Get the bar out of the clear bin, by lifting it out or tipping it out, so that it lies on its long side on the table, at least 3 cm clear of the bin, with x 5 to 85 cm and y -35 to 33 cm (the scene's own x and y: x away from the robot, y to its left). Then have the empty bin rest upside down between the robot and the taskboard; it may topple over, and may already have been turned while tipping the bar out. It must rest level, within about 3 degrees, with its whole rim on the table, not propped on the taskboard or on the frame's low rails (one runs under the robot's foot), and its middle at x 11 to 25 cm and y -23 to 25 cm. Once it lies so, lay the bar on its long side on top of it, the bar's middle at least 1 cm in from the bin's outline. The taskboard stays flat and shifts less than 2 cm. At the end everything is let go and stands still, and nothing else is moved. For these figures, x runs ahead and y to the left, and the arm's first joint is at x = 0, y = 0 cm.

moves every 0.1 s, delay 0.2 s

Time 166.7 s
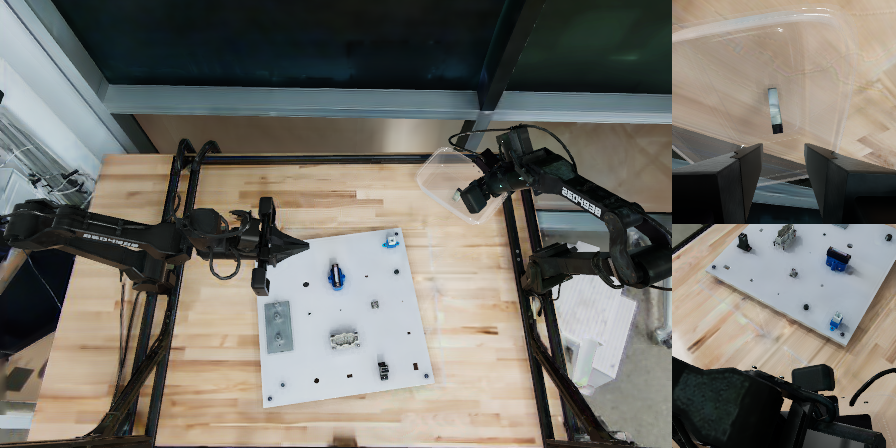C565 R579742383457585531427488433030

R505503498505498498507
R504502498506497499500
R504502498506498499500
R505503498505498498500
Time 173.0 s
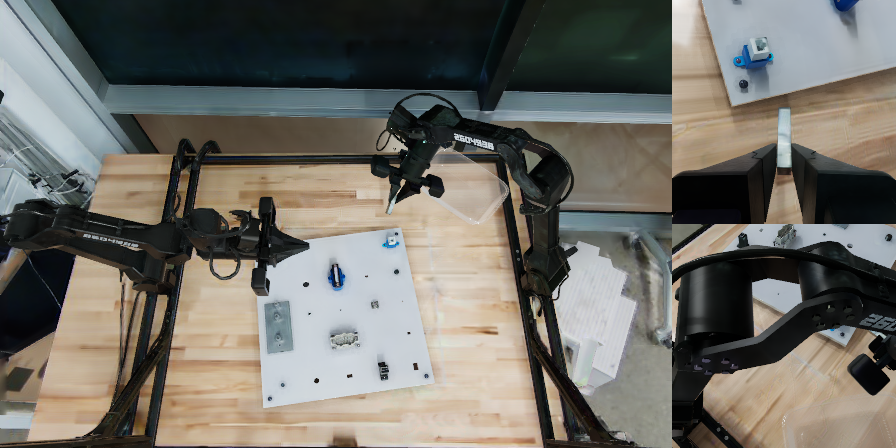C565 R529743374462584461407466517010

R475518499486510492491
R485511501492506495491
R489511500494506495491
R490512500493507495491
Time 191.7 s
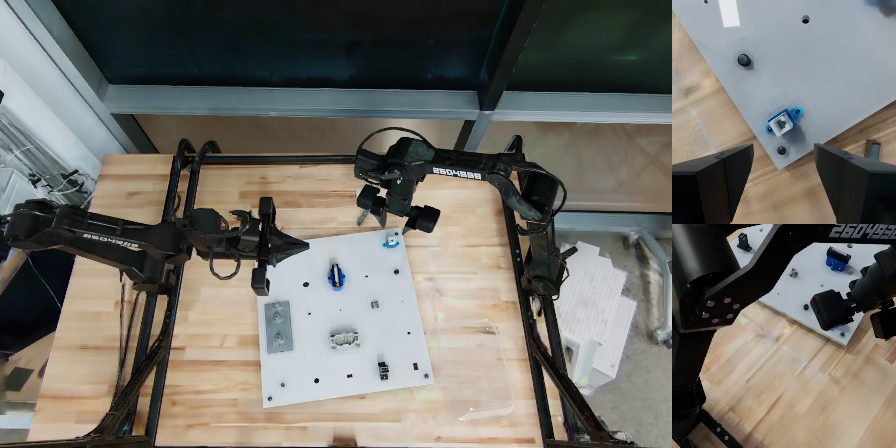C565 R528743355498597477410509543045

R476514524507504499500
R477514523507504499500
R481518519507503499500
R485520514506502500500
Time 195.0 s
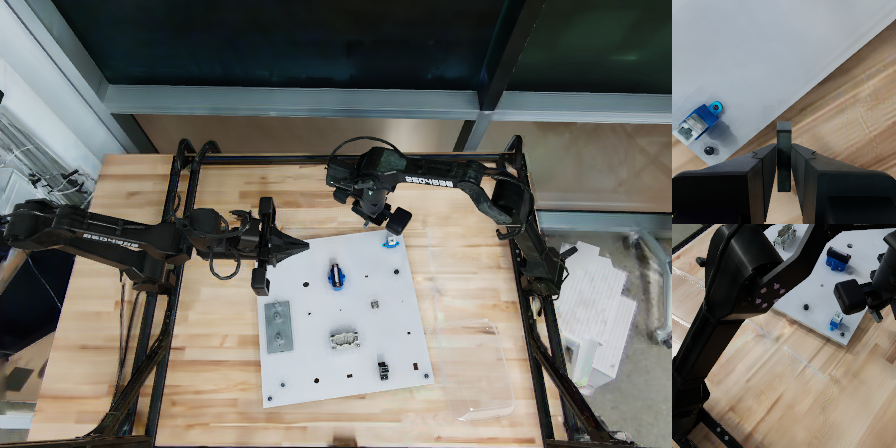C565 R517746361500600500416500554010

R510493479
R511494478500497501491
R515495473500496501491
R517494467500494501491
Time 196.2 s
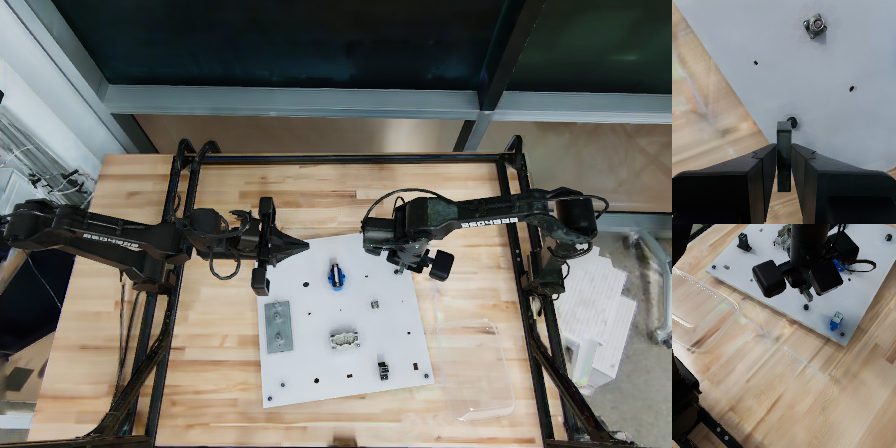C565 R534739330499600500407499537010

R514499478500494500491
R514499479500493500491
R517500474500491500491
R520500469500490500491
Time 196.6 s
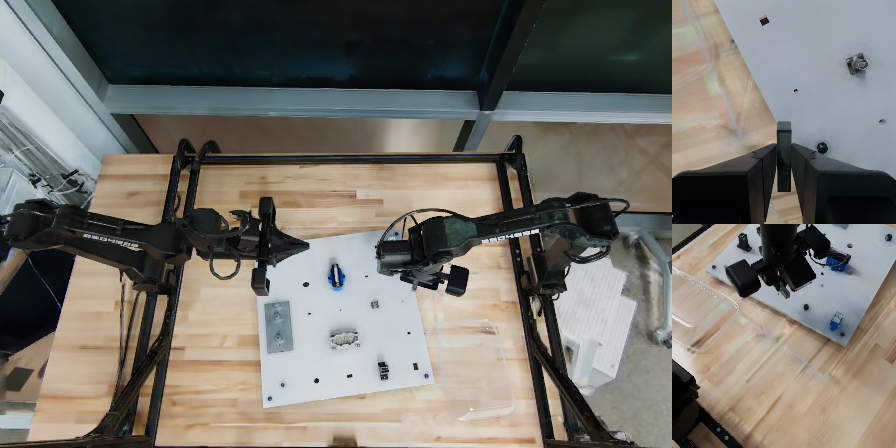C565 R541739320499600500404499528010

R514500479500494500491
R514500479500493500491
R518500474499490500491
R521501469499488500491
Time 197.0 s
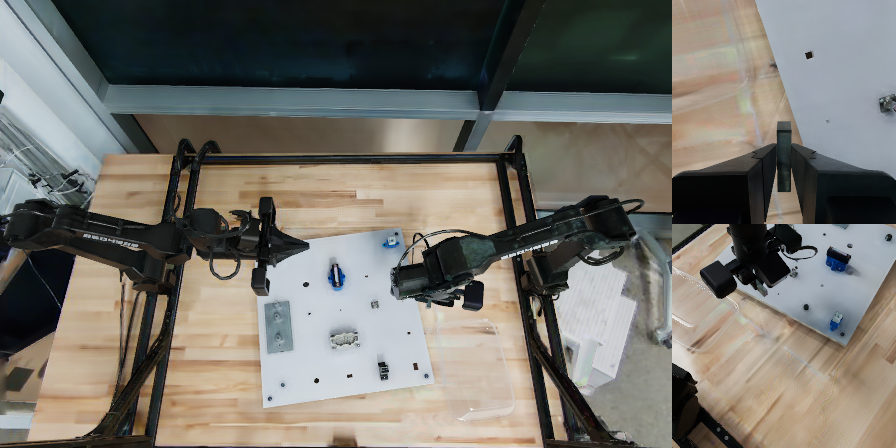C565 R547739310499600500402499517010

R515501479500492500491
R515501480500492500491
R518501475500489500491
R522502470500486500491
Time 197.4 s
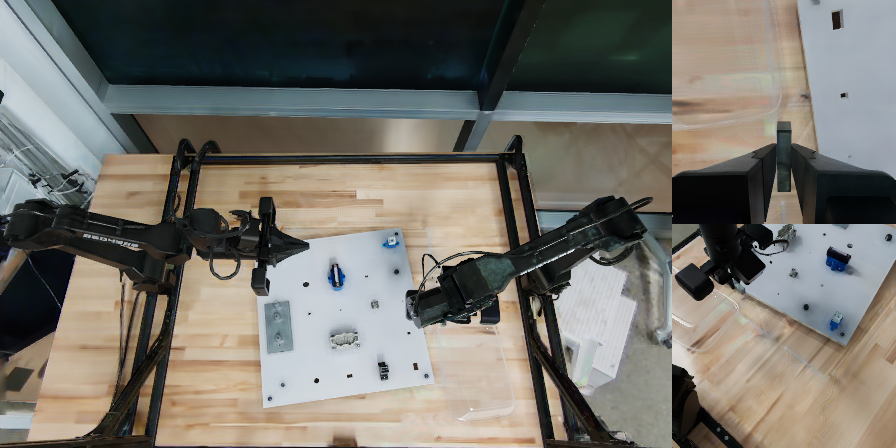C565 R554740300499600499400499504010

R514501480500491500491
R514502481500492500491
R518504476500490500491
R521504473499489500491
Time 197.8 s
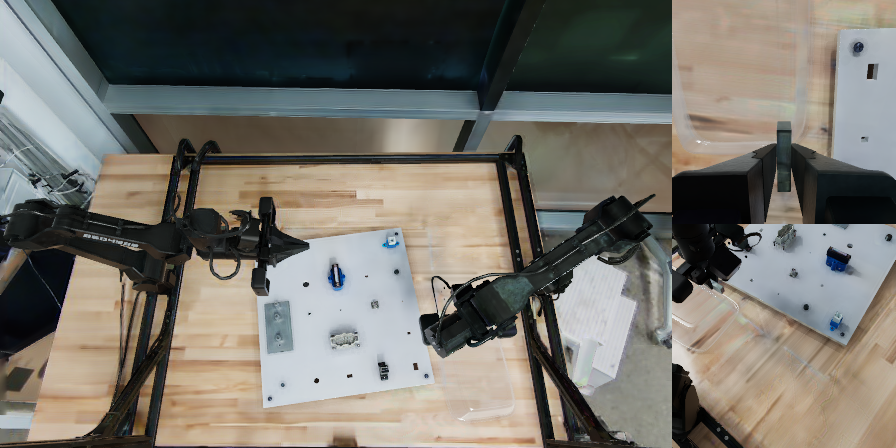C565 R561740291499600499401499489010

R515503481499492500491
R511505485500494500491
R509506487500496500491
R509506488500497499491
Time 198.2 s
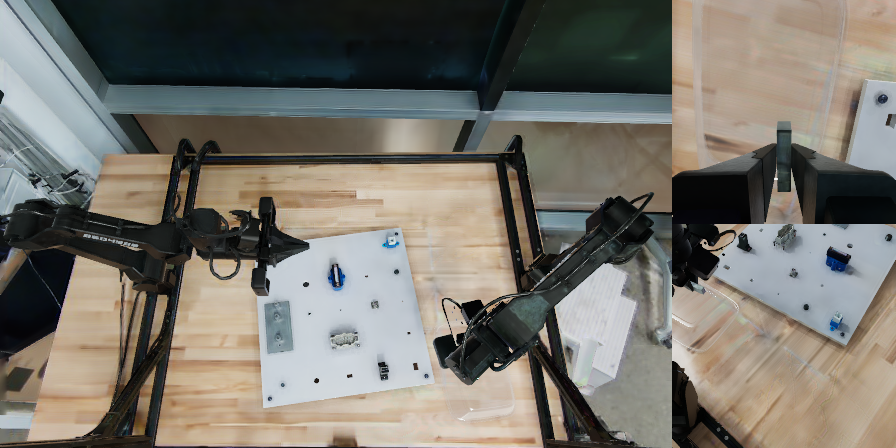C565 R568742283499600499403499476010

R507505491500498500491
R506504492500498500491
R504503494
R503503495500498500491
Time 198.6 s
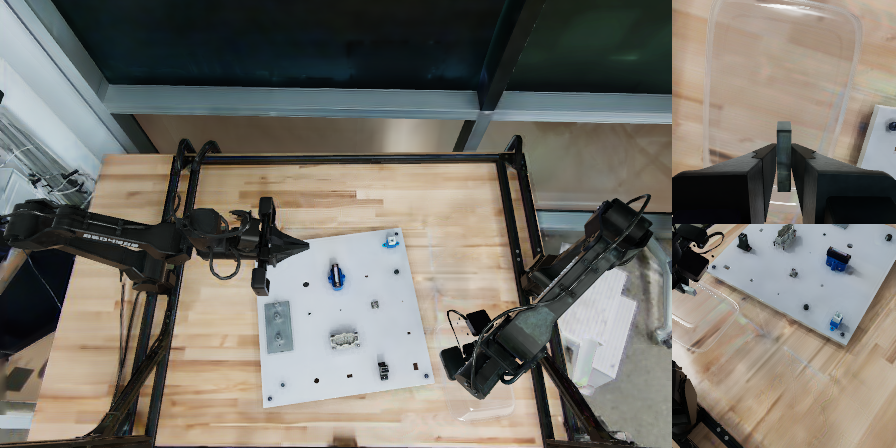C565 R571745279500600499404500472010

R503502495
R503502496
R503502496500499500491
R503502496
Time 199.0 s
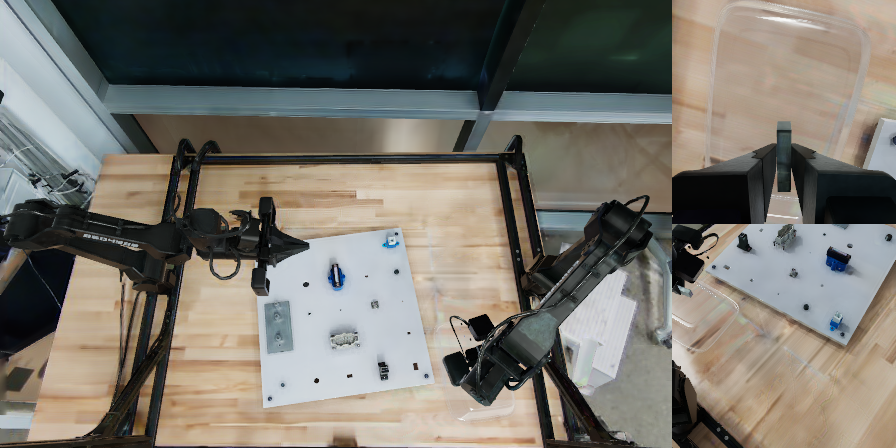C565 R573746277500600499405499470010

R502501498
hold
hold
hold
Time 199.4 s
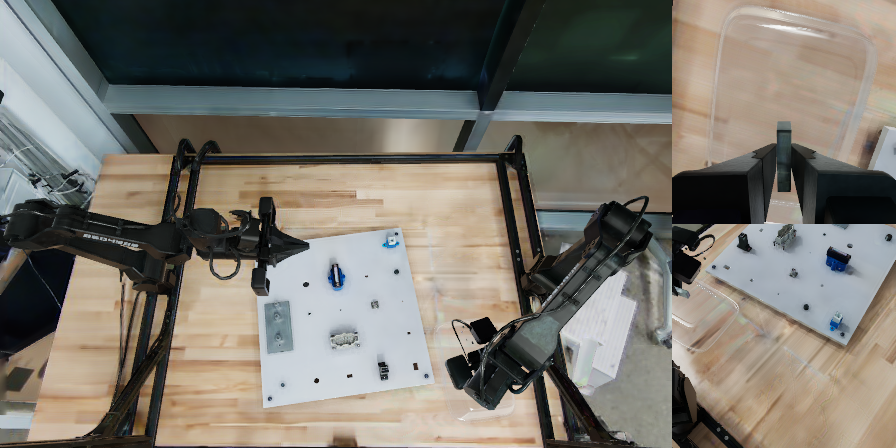C565 R574747276500600499405500469010

hold
R499499499500500500531
R499499499500500500531
R500500500500500500525
R500500500500500500506
hold
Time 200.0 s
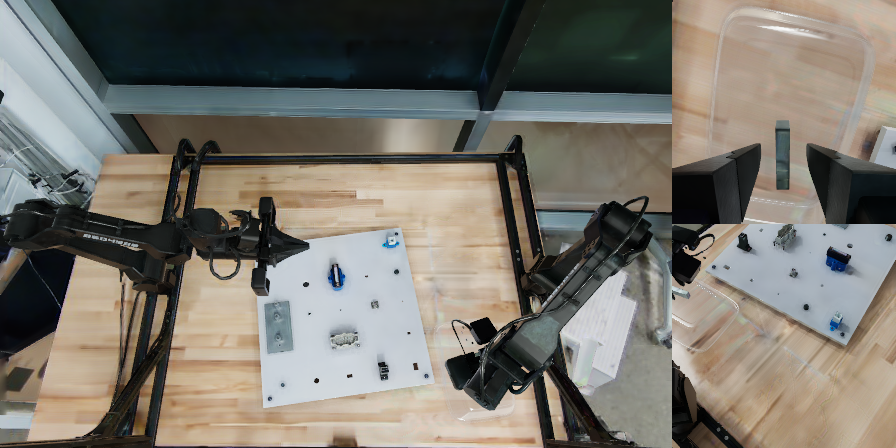C565 R574746276500600499405499469036

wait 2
R498484505499502501500
R496468509498504501500
R491460517496508503500
R487461523495511506500
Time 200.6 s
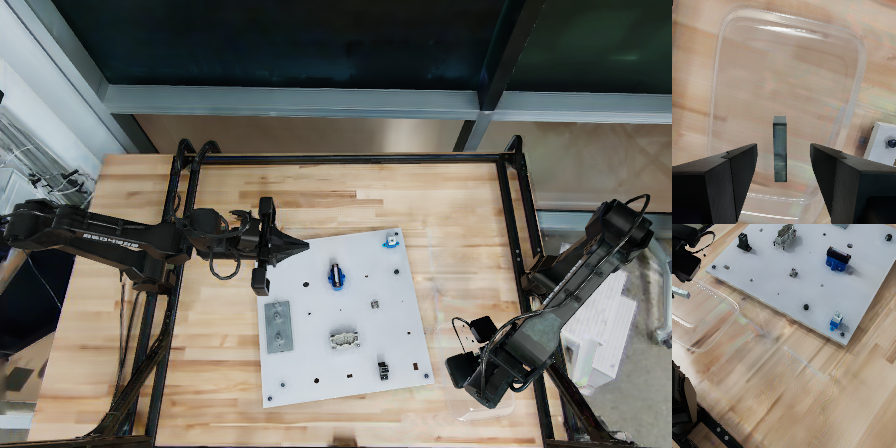C565 R573743276499600498404498471039

R484466527494513507500
R484469527494514507500
R490482517497508504500
R497494505499503502500
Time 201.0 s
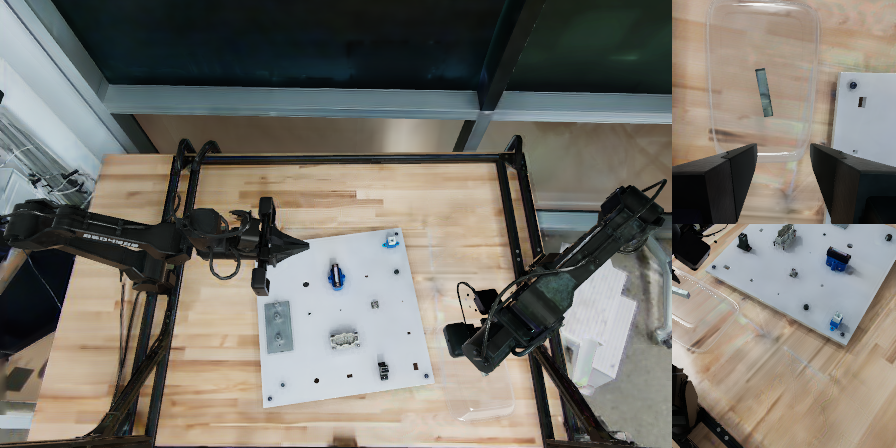C565 R568728286491599492401490487039

hold
hold
hold
hold
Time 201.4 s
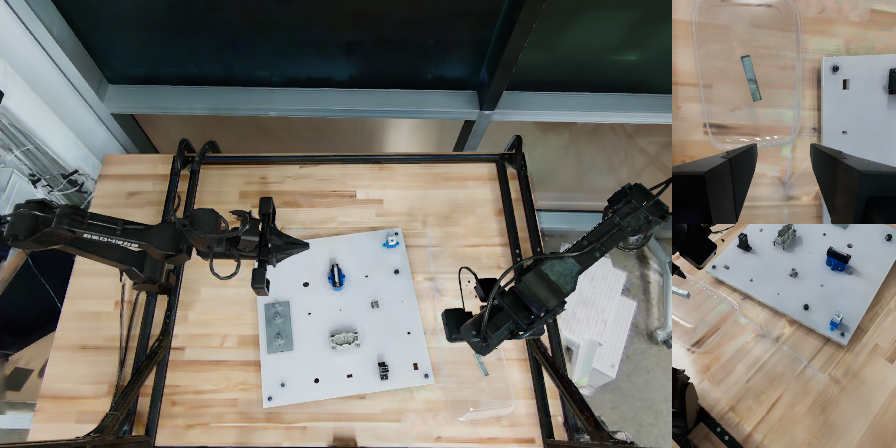C565 R566725288487599490401487492039

hold
hold
hold
hold
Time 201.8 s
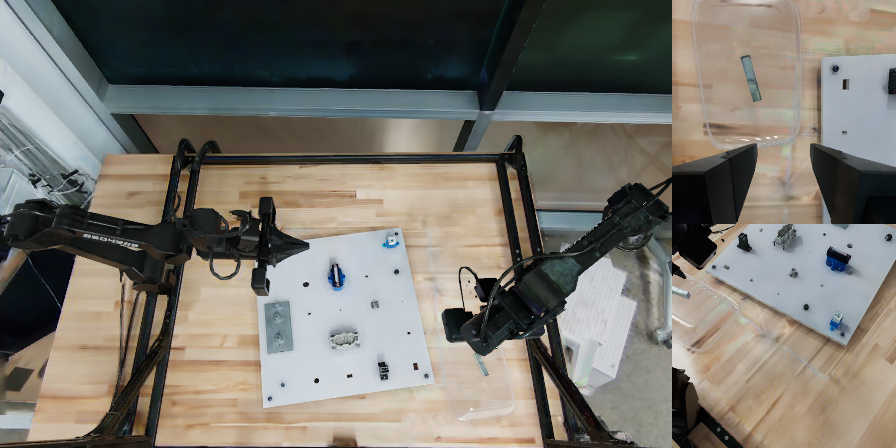C565 R566725288487599490401487492039

hold
hold
hold
hold
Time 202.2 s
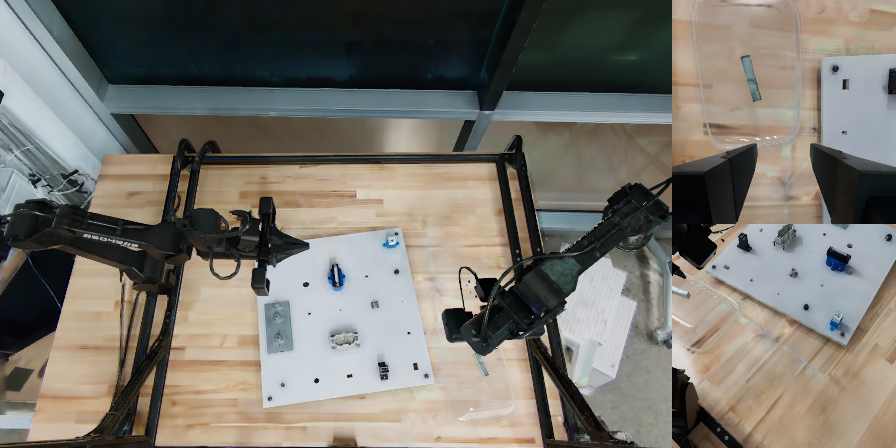C565 R566725288487599490401487492039

hold
hold
hold
hold
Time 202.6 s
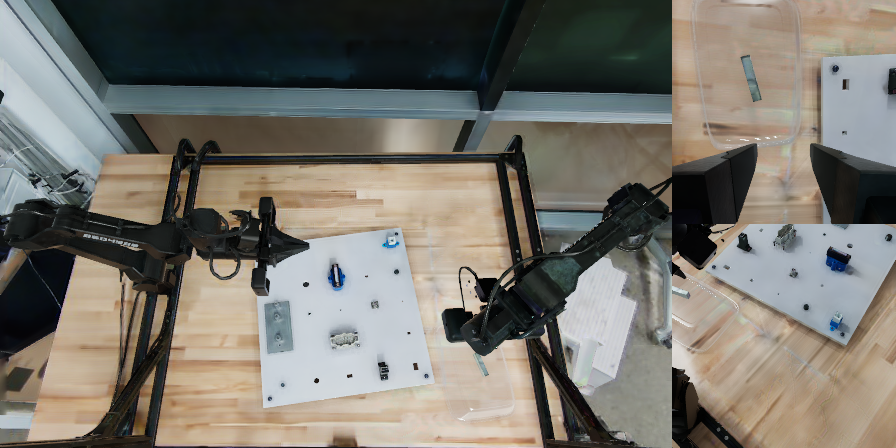C565 R566725288487599490401487492039

done
